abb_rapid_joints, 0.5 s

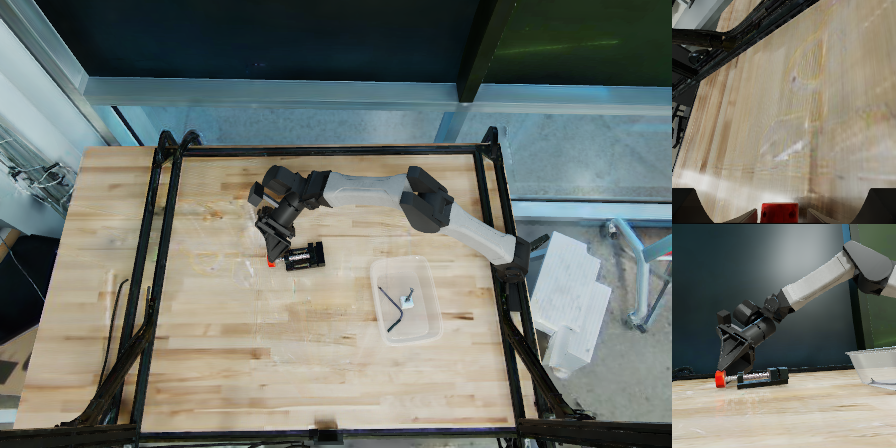R joints -17 151 127 -26 -46 12, 597 -47 31, 64 56 -53, 9 -74 -67, 43. Camera 445 322 1072, -1 -40 -92, -100 1 0
MoveAbsJ [-16.9,151.3,127.0,-25.8,-46.3,11.7], vmax, fine, tool0;
g_MoveTo 42.7;

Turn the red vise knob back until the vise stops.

MoveAbsJ [-17.1,151.7,125.0,-22.3,-49.1,14.9], vmax, fine, tool0;
g_MoveTo 42.3;
